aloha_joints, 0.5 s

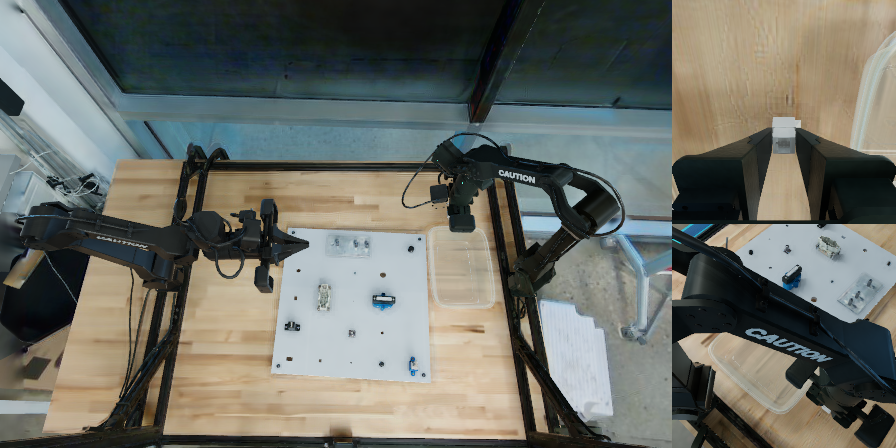R joints -52 93 53 -50 -1 -51, 161 -203 52, 0 1 -100, 1 100 1, 18. Camera 467 290 1047, 1 -41 -91, -100 -2 -1
[-0.901, 1.627, 0.931, -0.878, -0.010, -0.896, 0.23]

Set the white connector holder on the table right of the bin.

[-0.900, 1.663, 0.890, -0.802, -0.010, -0.888, 0.00]
